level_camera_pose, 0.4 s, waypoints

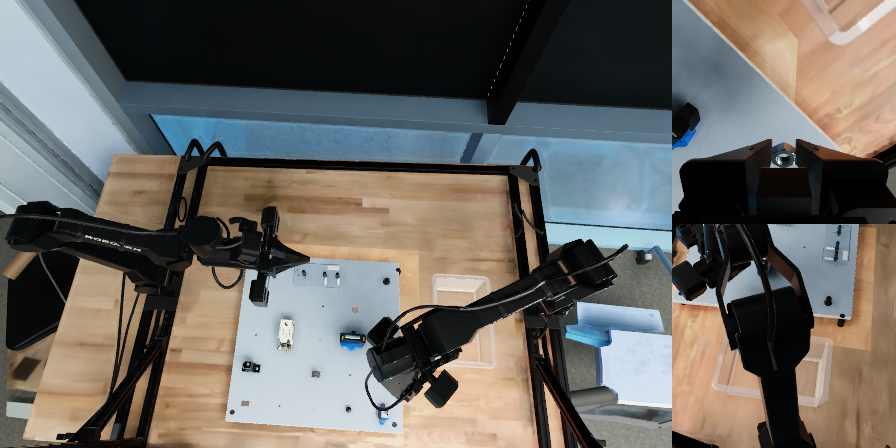R 115 935 96, -14 98 -15, 71 -1 -71, 18. Camera 1039, -2 91 42, 100 2 0
R529734274486598485571499429018

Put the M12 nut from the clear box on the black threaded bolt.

R507737260492598480595501468000
